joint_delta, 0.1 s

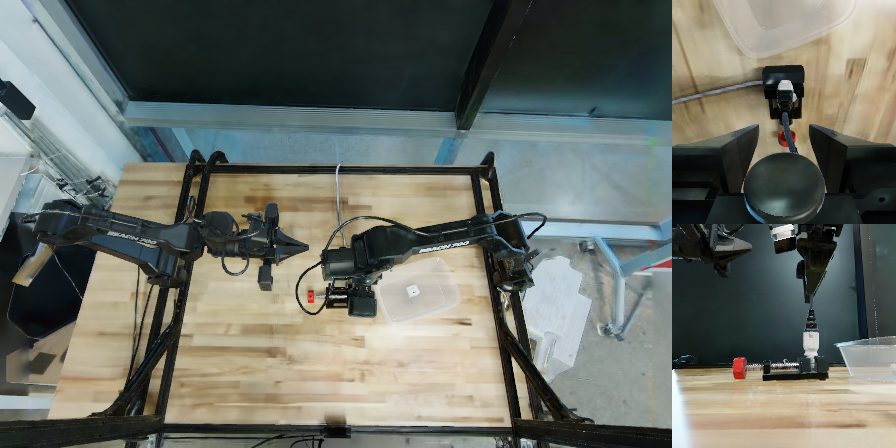R joints 8 117 107 -73 2 10, 416 51 148, 14 -2 -99, 3 100 -1, 48. Camera 468 315 1034, 0 -43 -90, -100 -1 0

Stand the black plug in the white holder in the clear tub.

R497521512488492499499
